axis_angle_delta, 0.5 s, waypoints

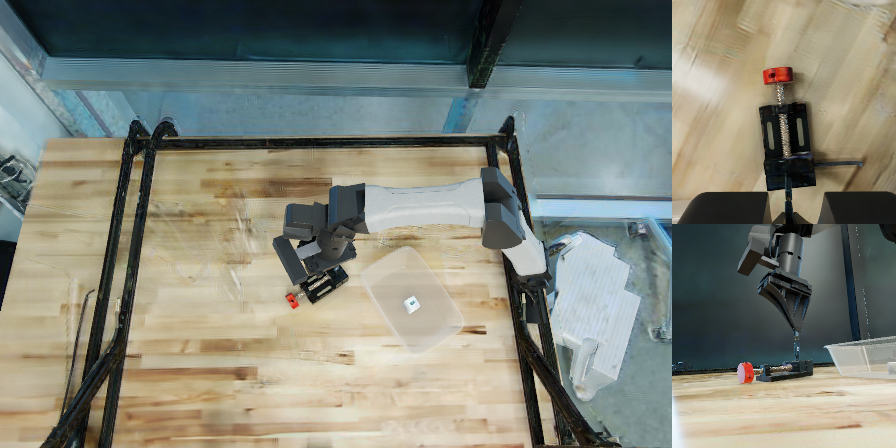R 421 -20 107, 19 11 -98, 46 -89 -1, 5. Camera 441 317 1080, -1 -39 -92, -100 1 1

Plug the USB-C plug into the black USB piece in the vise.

position: -0.1 0.0 -0.9; rotation: -0.22 0.98 -0.03 1.4; gripper: 0.0
